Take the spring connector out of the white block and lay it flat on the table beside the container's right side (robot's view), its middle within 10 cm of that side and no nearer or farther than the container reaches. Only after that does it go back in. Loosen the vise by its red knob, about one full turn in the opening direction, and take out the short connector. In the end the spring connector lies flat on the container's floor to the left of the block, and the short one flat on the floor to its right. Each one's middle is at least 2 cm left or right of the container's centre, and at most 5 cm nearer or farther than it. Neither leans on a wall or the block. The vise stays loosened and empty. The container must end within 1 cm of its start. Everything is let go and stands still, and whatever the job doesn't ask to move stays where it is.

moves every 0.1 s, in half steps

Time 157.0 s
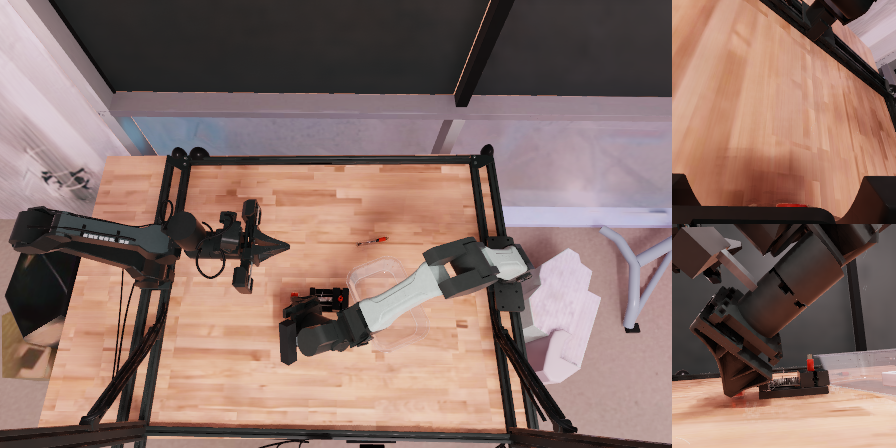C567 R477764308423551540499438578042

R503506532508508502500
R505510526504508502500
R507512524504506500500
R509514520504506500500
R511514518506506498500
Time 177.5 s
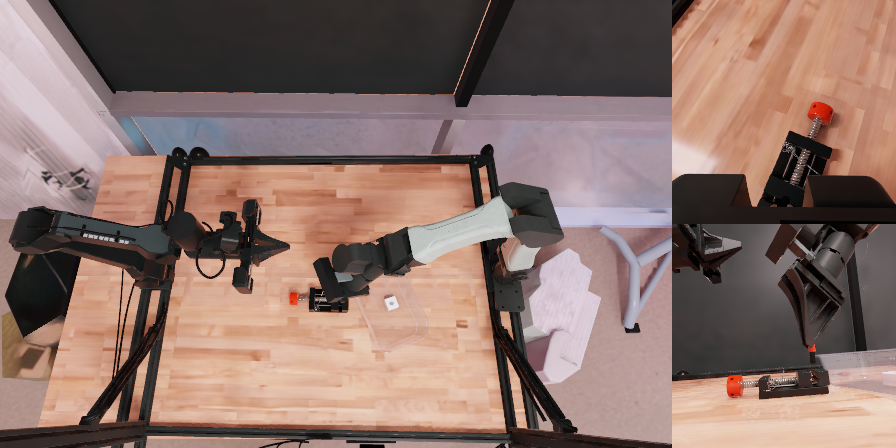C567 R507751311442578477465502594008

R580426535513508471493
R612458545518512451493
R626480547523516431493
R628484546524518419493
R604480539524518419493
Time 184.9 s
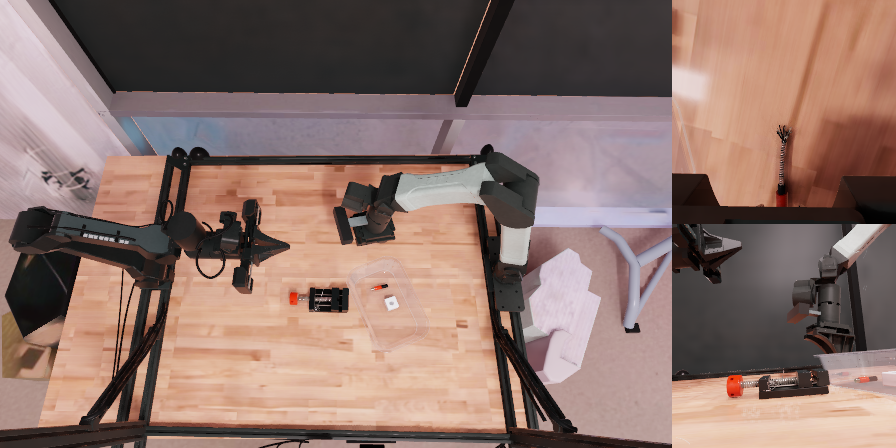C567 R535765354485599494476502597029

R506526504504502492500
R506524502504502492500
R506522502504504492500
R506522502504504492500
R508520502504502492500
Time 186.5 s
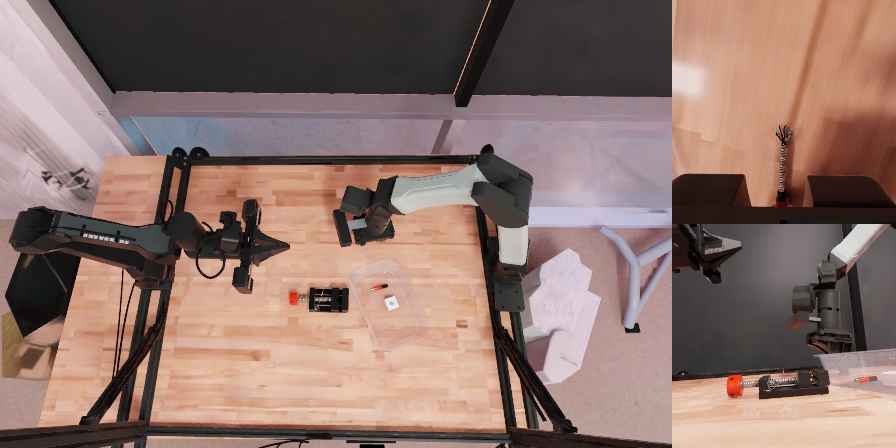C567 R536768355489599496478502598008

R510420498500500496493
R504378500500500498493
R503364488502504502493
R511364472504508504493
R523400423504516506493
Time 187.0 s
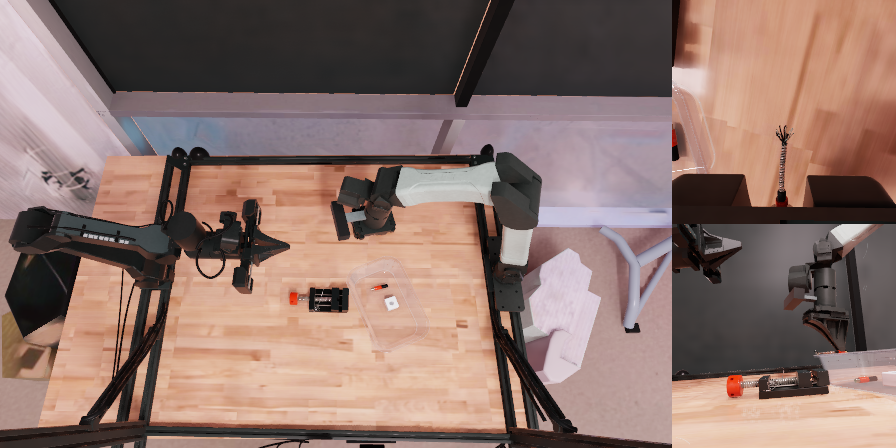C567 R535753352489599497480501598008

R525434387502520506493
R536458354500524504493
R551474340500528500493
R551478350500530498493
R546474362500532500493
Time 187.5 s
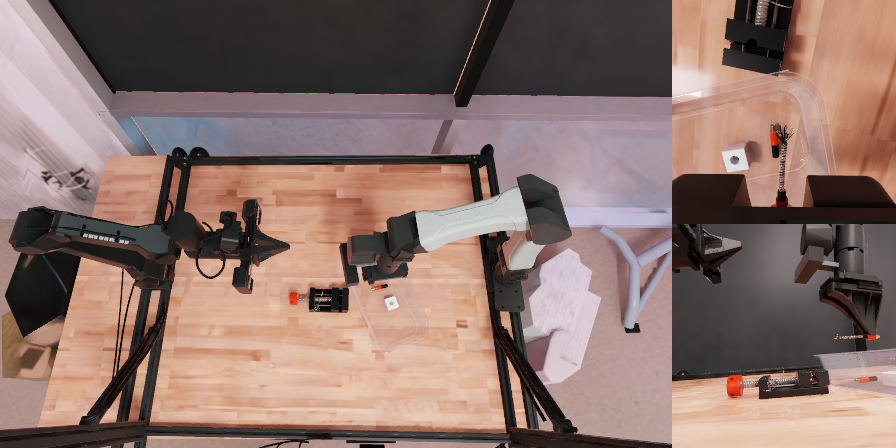C567 R539748321489599499485499599008

R535472380500532502493
R529472391498530504493
R524482405498524504493
R516490415496520506493
R506512444496516506493
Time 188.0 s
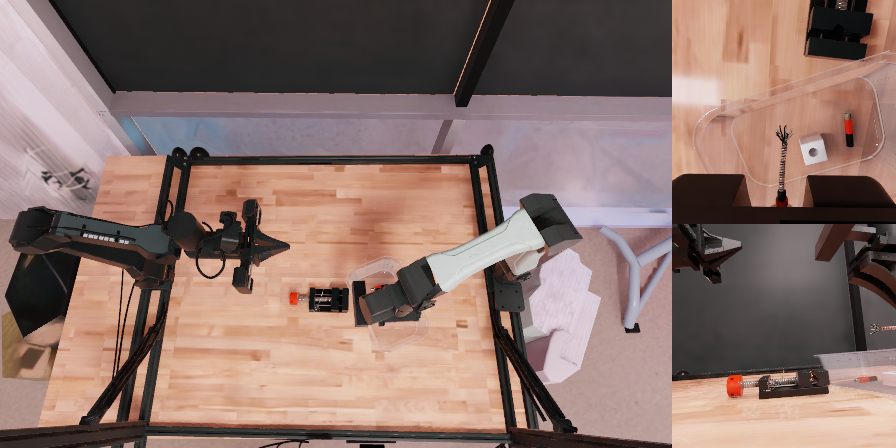C567 R545748299488599501494499600008

R496536464496512506493
R491560488498508504493
R494576504
R494566508
R490552504
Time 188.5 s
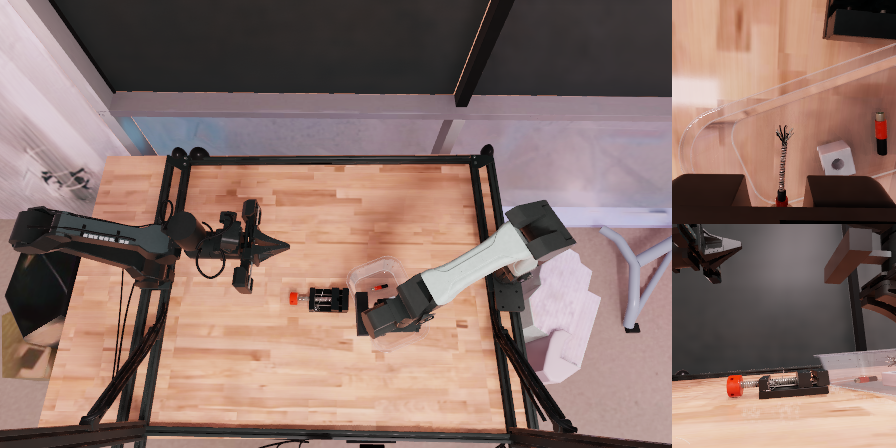C567 R547760297490599501497498600008

R486538501496502506493
R486536501496502506493
R492528502
R498520506500502502493
R496510506
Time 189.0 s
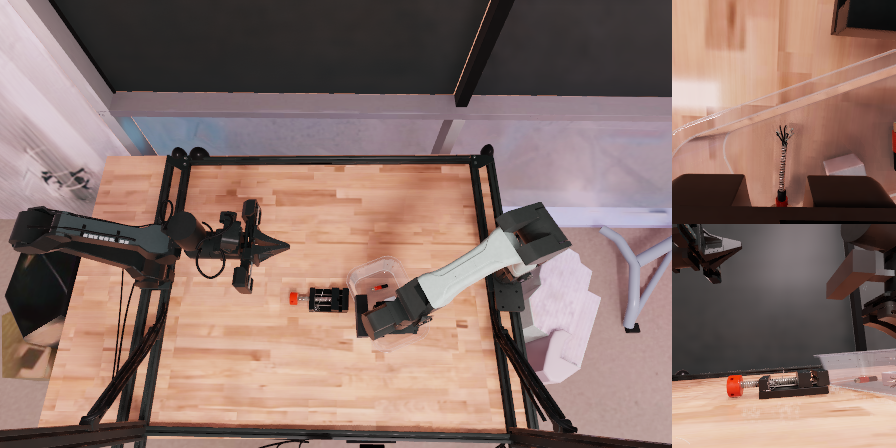C567 R547766297488599501497499600008

R496504504
R496502506
R498502506
R498502506
R498502506
R500502506
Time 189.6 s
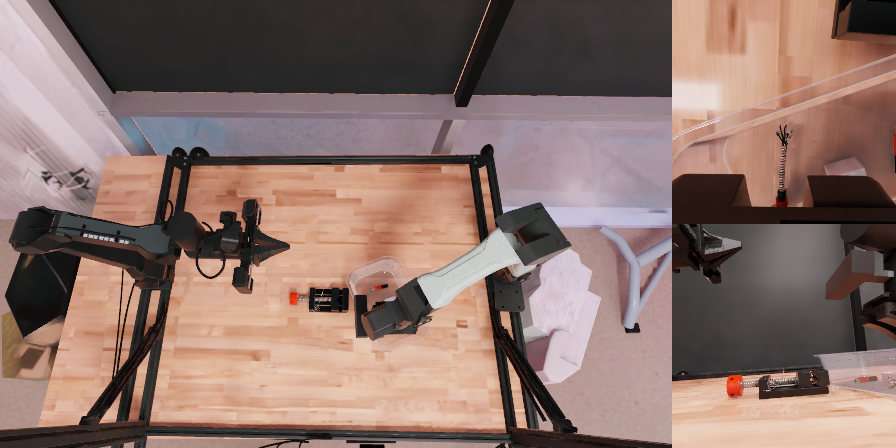C567 R546766297488599501497499600008

R500500506
R500500504
hold
hold
hold
R502498500500500500514
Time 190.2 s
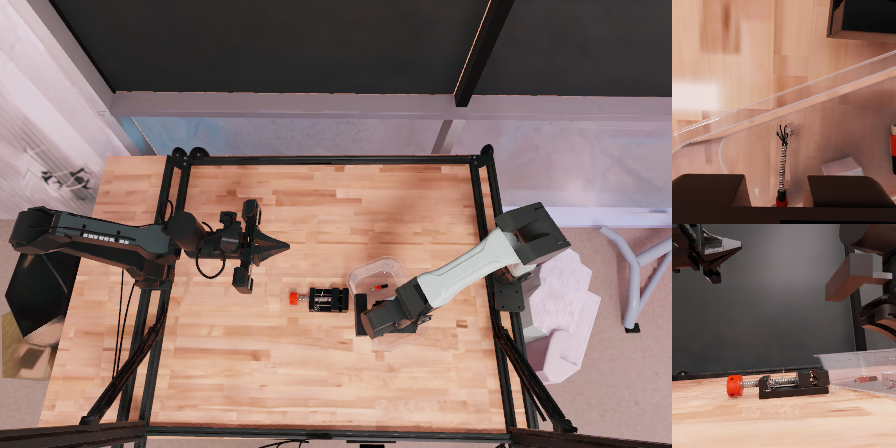C567 R546766297488599501497499600008

R502496502500500498512
R508478504500500496511
R510458506
R510414506502496496500
R502370504
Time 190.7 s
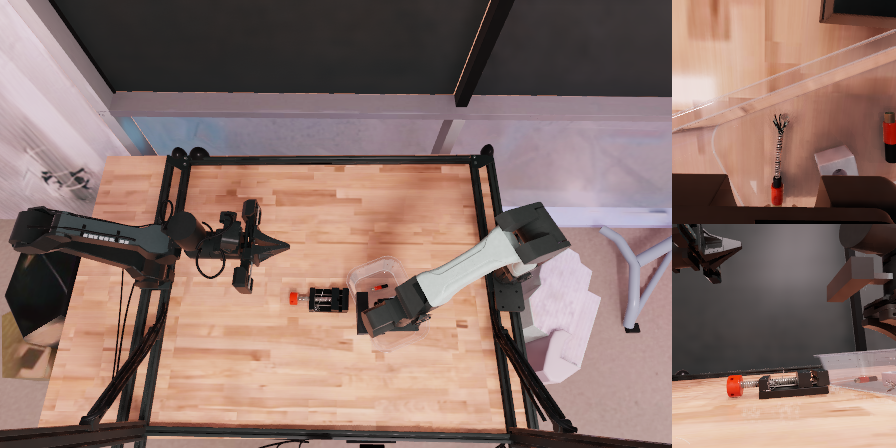C567 R548763298492600503498497600018

R497346516497484518540
R508346536493472530540
R524376551495466534540
R528406553497466532522
R530450539501474518509
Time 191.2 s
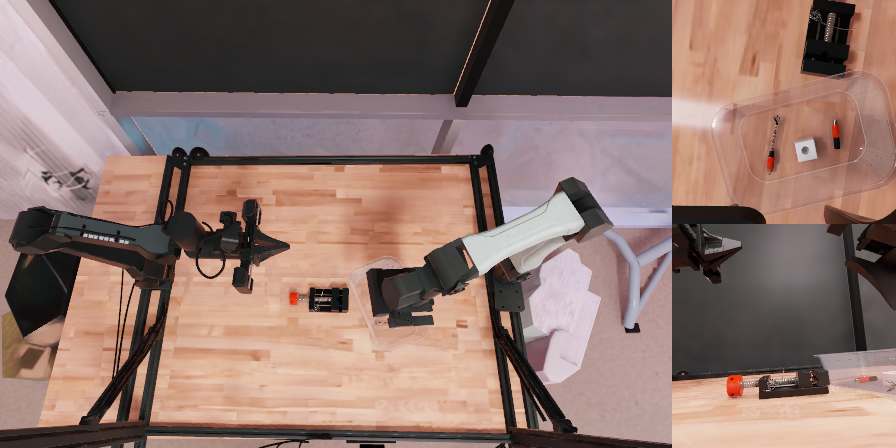C567 R546739304469595495487501599073

R525476523502482508500
R516488509502486502500
R516492505502490500500
R512488503500492500500
R512488503500494500500
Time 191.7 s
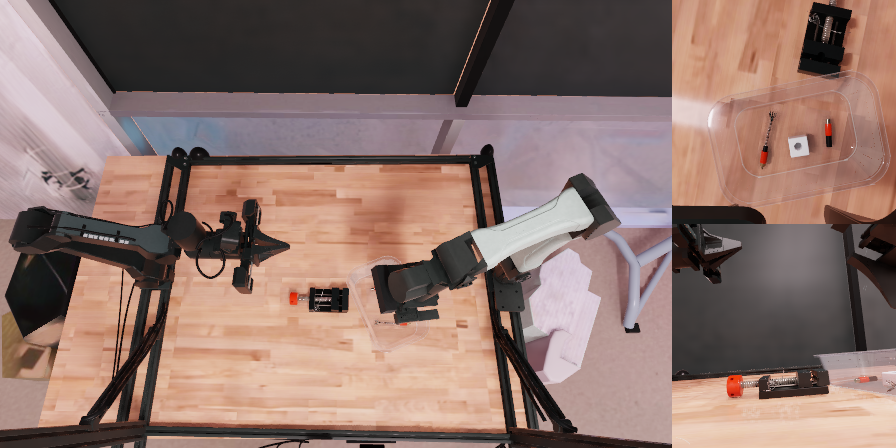C567 R547738306468595495483500599073

R512488501500494500500
R512488501500494500500
R512488501
R510492502
R508496500
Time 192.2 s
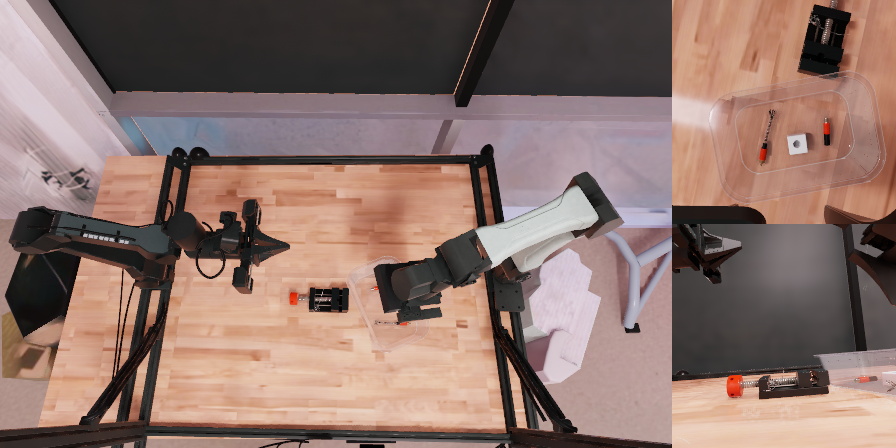C567 R548737306468594494481499598073

R506500498
hold
hold
hold
hold
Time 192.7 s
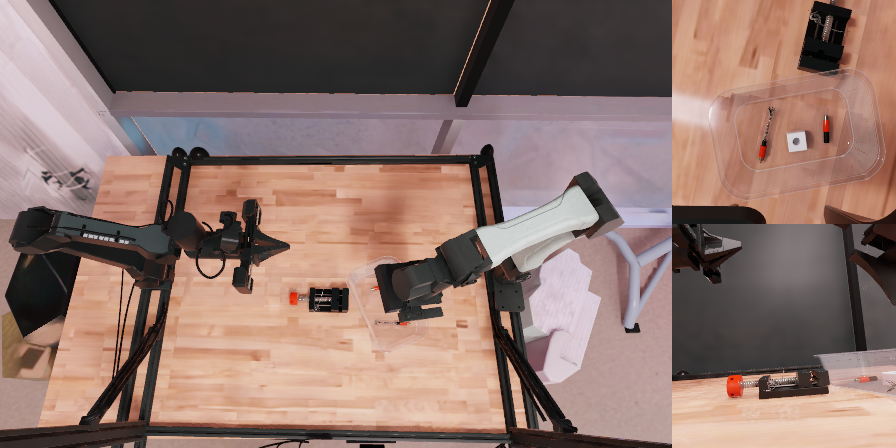C567 R549737306468595495481499598073

hold
hold
hold
hold
hold
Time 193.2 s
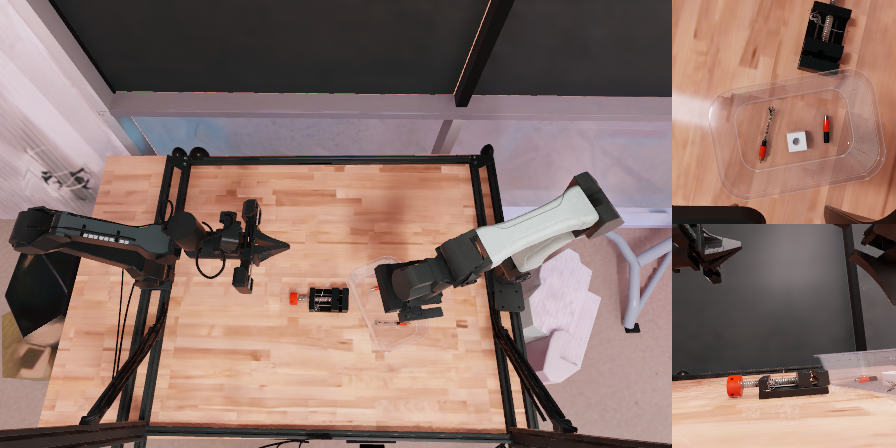C567 R549737306468595495481499598073

hold
hold
hold
hold
hold
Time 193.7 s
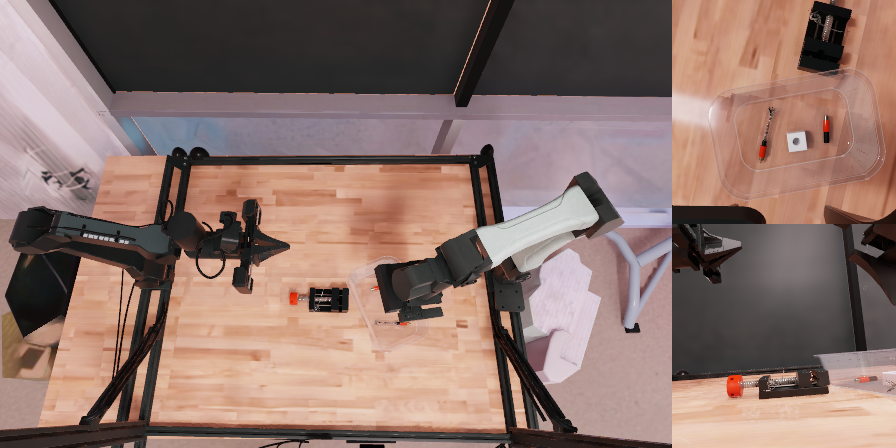C567 R549737306468595495481499598073

done
